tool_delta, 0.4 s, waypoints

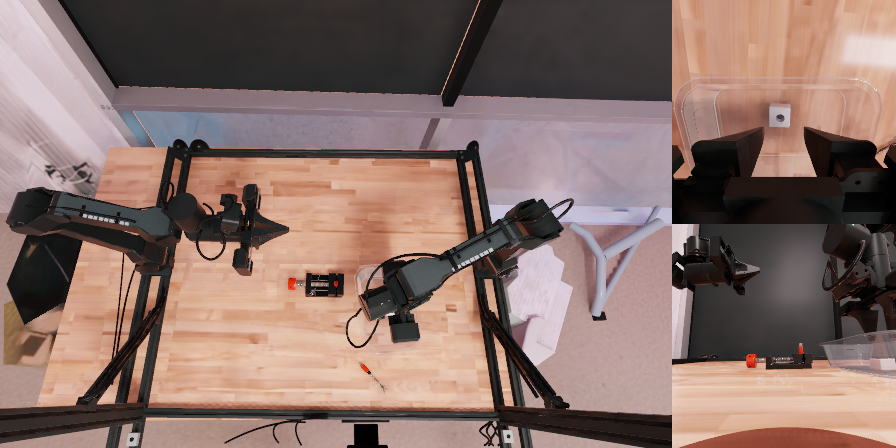R 187 948 199, 2 100 0, 9 0 -100, 44. Camera 1017, 4 91 41, 100 -4 0

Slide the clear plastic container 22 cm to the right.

R499497551500499501501
